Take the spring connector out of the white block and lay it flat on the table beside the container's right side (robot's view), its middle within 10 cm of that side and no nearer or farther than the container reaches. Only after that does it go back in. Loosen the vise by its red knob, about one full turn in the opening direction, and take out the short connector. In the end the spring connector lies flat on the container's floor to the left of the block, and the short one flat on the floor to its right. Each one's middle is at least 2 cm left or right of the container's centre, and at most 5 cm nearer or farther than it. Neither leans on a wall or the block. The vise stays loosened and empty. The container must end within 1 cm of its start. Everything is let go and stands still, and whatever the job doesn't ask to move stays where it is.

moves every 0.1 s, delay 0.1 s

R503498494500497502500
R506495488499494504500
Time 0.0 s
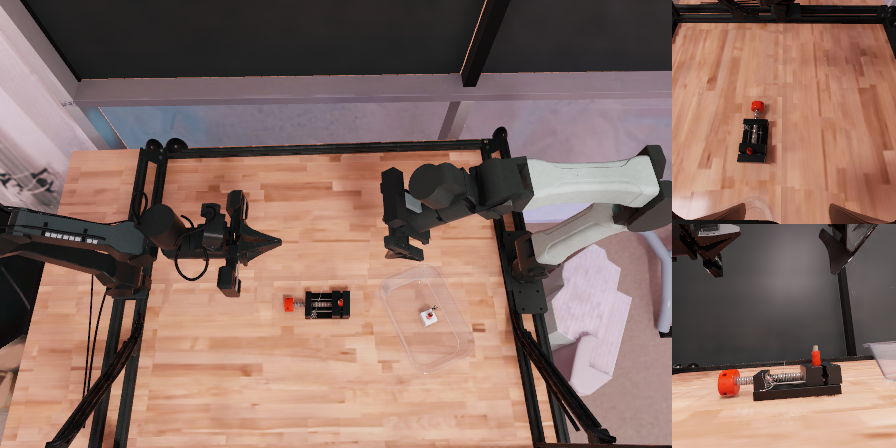C566 R530710339428569501499498600073

R522503478499488505500
R537515469498483505500
R554532464499480501500
R559540463500480499500
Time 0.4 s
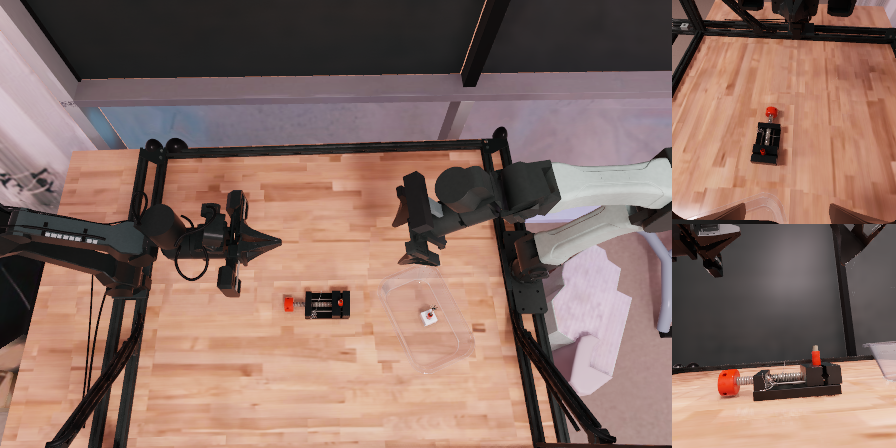C566 R537708333422562493490498599073

R558539462500480499500
R557538462500480500500
R551546471499484501500
R547556481499489500500
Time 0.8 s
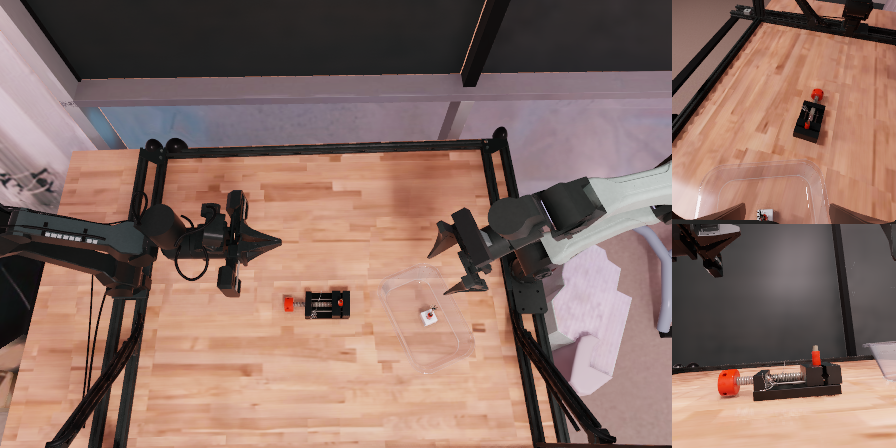C566 R555716320422557473467498594073

R535562497500496498500
R525561505501500497500
R514548508502502496500
R509540507502502495500
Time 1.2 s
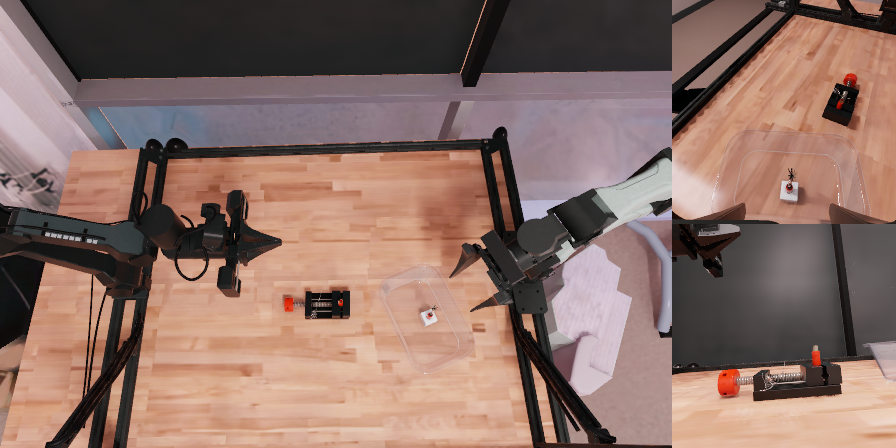C566 R568730317423553464457499590073

R505528505502502495500
R503521503502502495500
R502517502502501495500
R502517502502501495500
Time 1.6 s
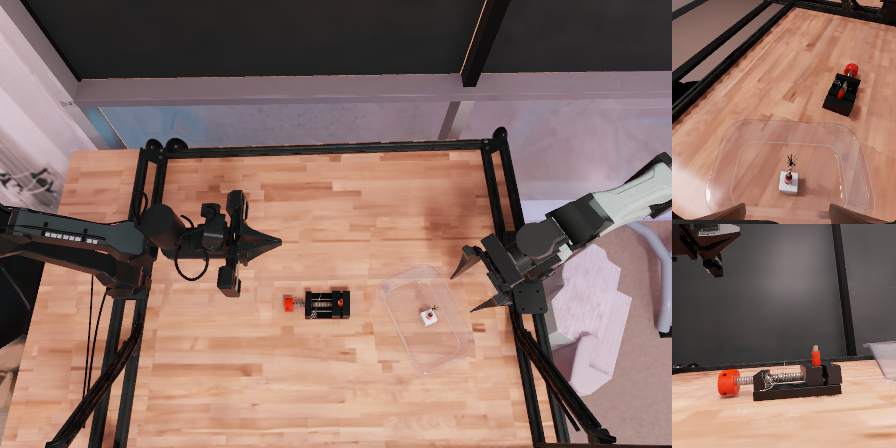C566 R569734317423553465458499591073

R502517503502502495500
R502517502502501495500
R502515502502501495500
R502511502502501496500
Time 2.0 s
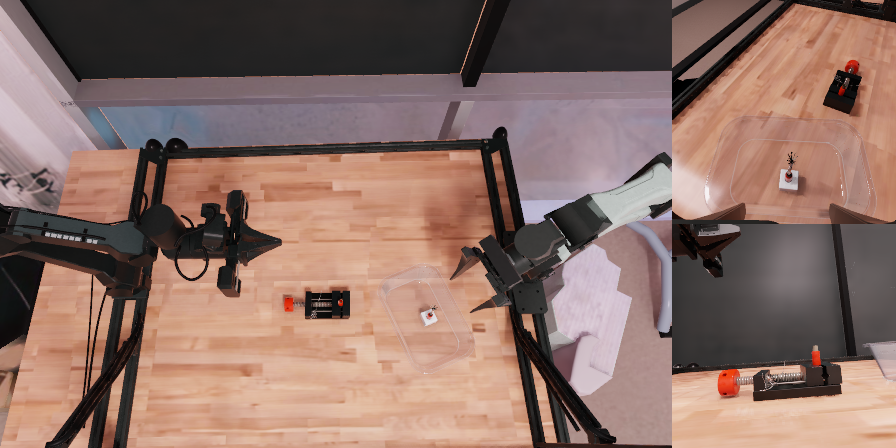C566 R569736317424554465458499591073

R501506501
R501504501
R500502502
hold
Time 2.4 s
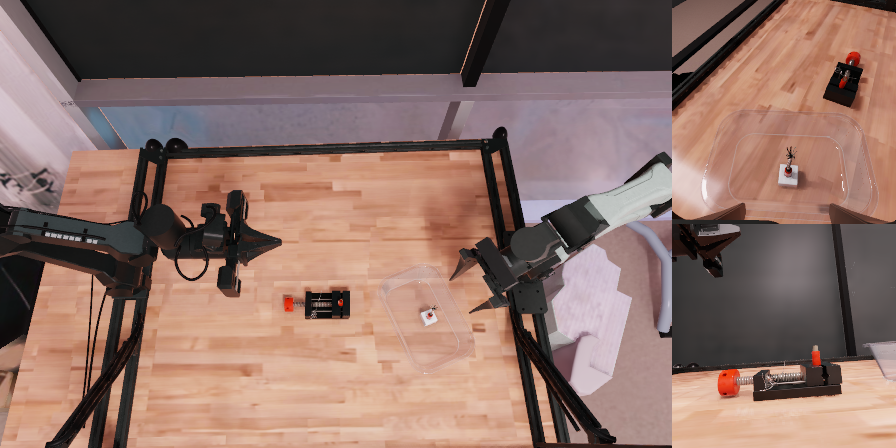C566 R569738318425557466458499591073

hold
hold
R493501497499500503463
R485501494497500506463
R474508490496501509476
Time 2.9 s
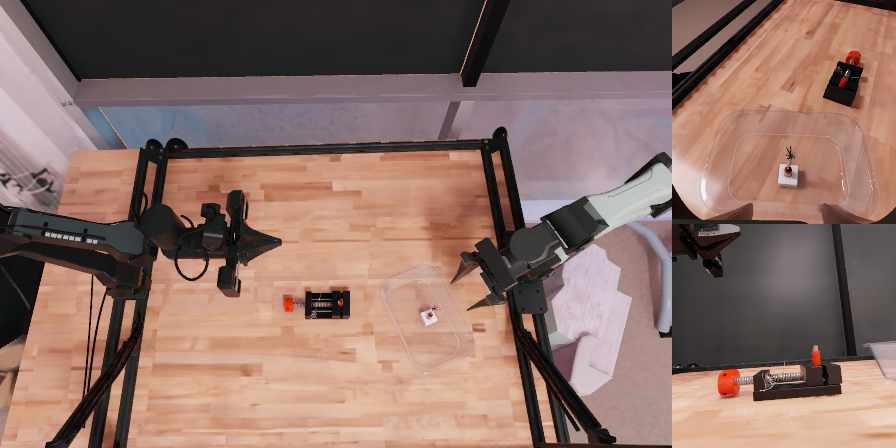C566 R569739317425557466459499591049

R465512487495501511500
R466513486495501511507
R469508488495501511500
R473502489495500512500
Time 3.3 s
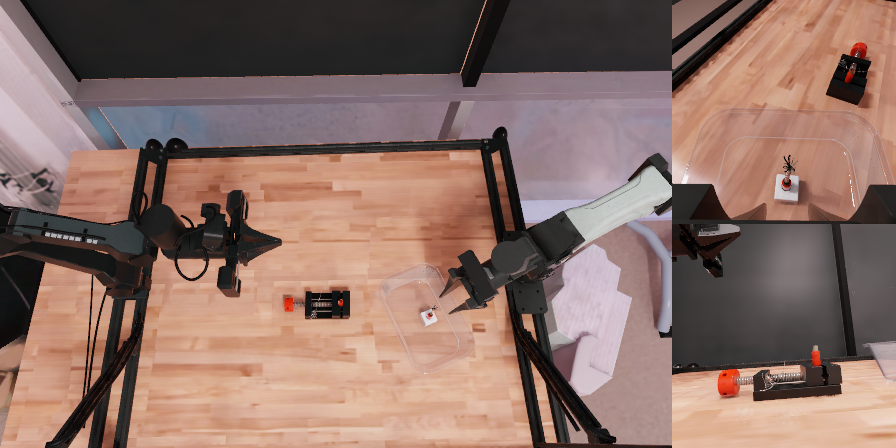C566 R563749315424556467460499591036

R476501490495500511500
R482501493496500509500
R487500495497500506500
R490493496497500506500
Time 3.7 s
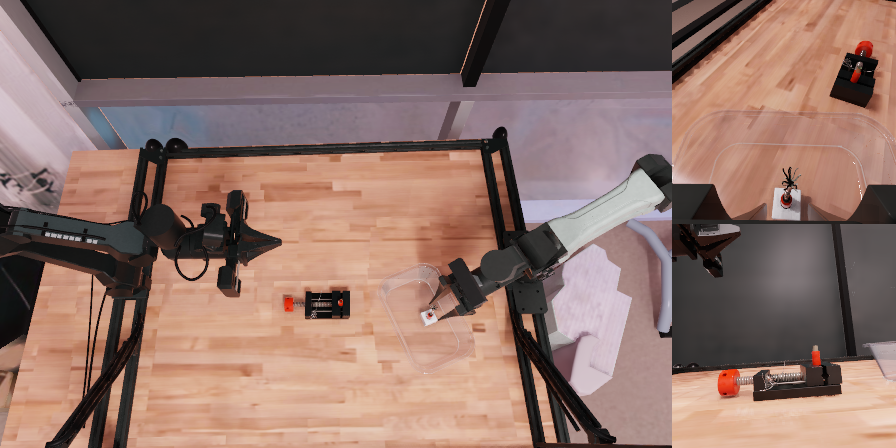C566 R559755314422553466460499592036

R491490496497500506500
R493491497498500505500
R495493498499500504500
R497495499
